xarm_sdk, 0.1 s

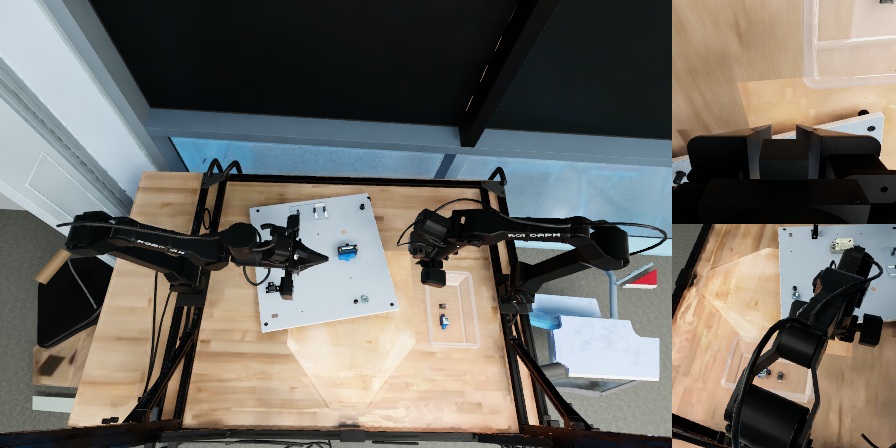R 277 -64 98, 32 -2 -95, 8 100 0, 20. Camera 525 308 1057, -2 -44 -90, -100 -3 3
arm.set_servo_cartesian([276.6, -64.2, 97.6, 179.8, 18.5, 175.2])
arm.set_gripper_position(213)

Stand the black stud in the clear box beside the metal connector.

arm.set_servo_cartesian([297.1, -92.1, 97.9, 179.8, 16.9, 174.8])
arm.set_gripper_position(209)
